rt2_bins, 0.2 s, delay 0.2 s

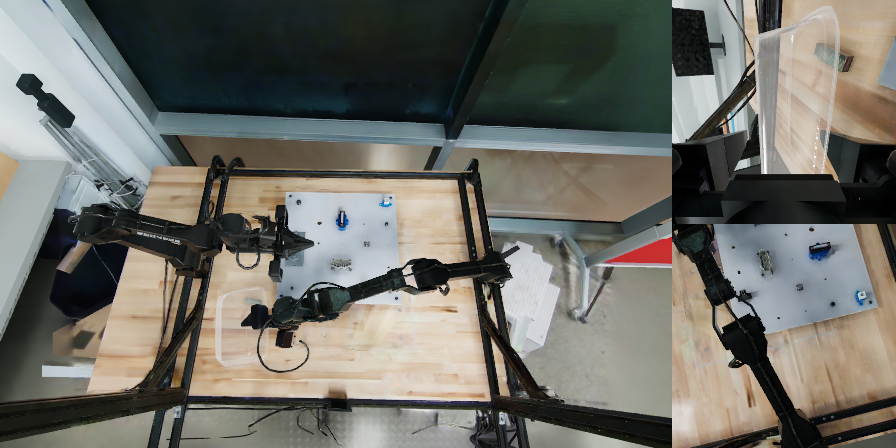R 703 175 71, 88 18 -44, -43 -7 -90, 79. Camera 477 290 1023, 0 -41 -91, -100 -2 1

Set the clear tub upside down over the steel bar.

0 124 127 125 127 132 127 1
